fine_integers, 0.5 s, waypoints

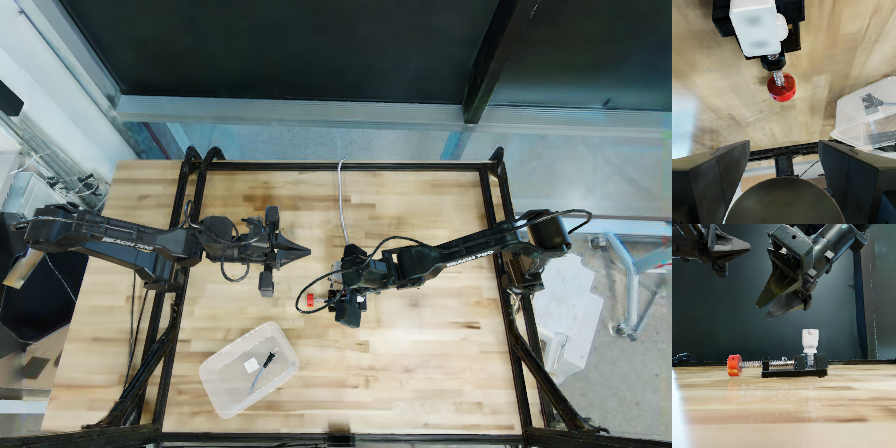R 489 50 114, 70 -1 -72, 12 99 11, 55. Camera 473 294 1029, 0 -42 -91, -100 -1 0
48863,4967,11398,2003,23615,710,5460

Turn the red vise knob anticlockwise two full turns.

done
